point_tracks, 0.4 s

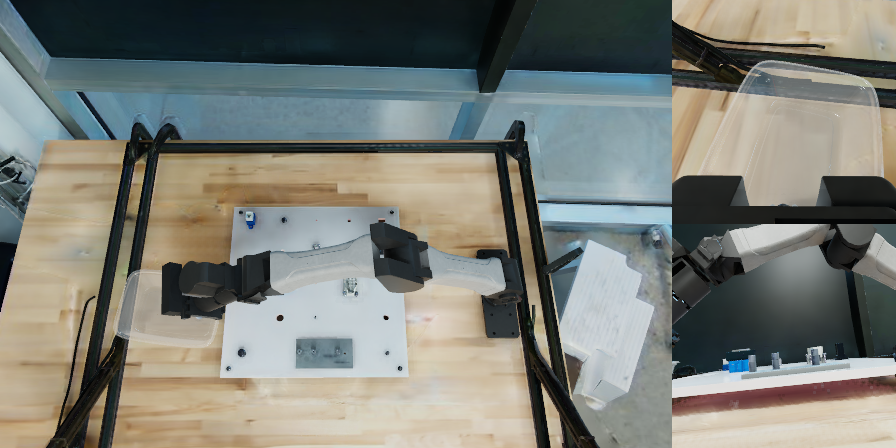R -290 182 1050, -75 34 57, -12 -91 39, 13. Camera 1086, 1 -39 -92
0: (233.6, 296.1, 0.982)
1: (197.3, 318.9, 1.043)
2: (197.1, 303.3, 1.056)

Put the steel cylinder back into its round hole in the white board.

0: (230.8, 287.3, 0.925)
1: (192.7, 308.7, 0.990)
2: (192.7, 298.8, 0.998)
